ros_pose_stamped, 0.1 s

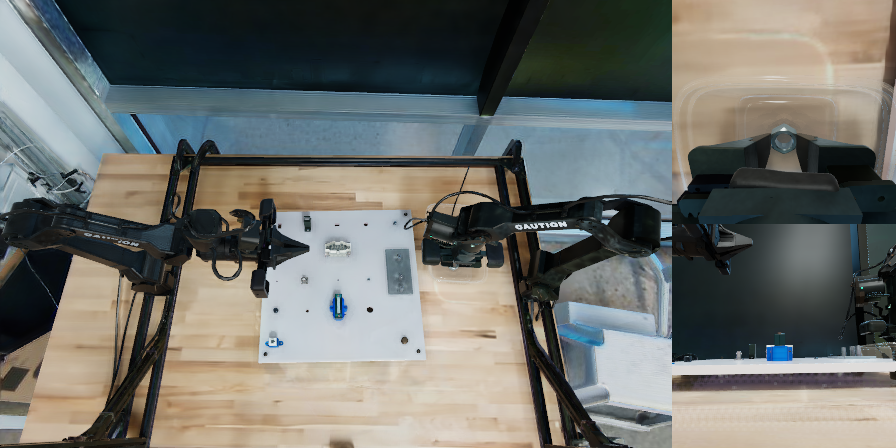R 184 -65 24, 0 -1 -100, 100 -5 0, 23. Camera 474 299 1033, 1 -43 -90, -100 0 -1
pose: {position: {x: 0.1842, y: -0.0648, z: 0.0244}, orientation: {x: 0.726, y: 0.688, z: -0.003, w: 0.002}}
gripper: {position: 0.0234}

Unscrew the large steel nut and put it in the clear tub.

pose: {position: {x: 0.1846, y: -0.0647, z: 0.0207}, orientation: {x: 0.724, y: 0.690, z: -0.003, w: 0.001}}
gripper: {position: 0.0000}
